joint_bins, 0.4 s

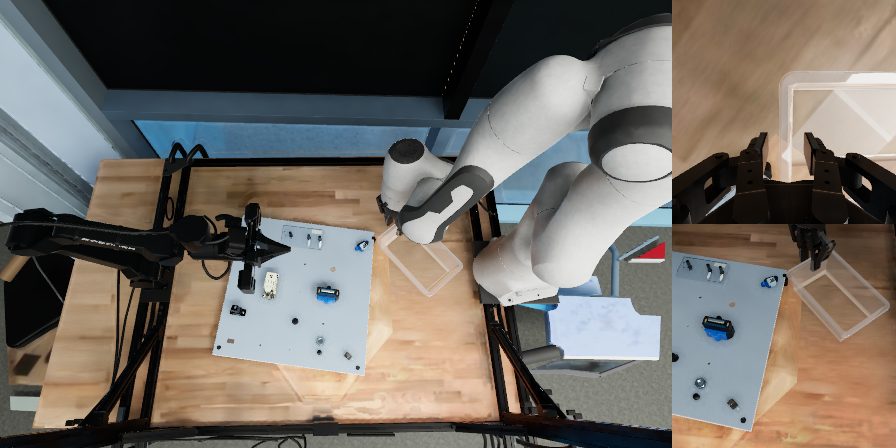R joints -19 -2 -4 -169 8 162 64, 279 -118 69, -7 8 -99, -64 76 11, 33. Camera 451 300 1072, -1 -39 -92, -100 0 1

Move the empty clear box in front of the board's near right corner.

129 137 128 129 134 135 125 0
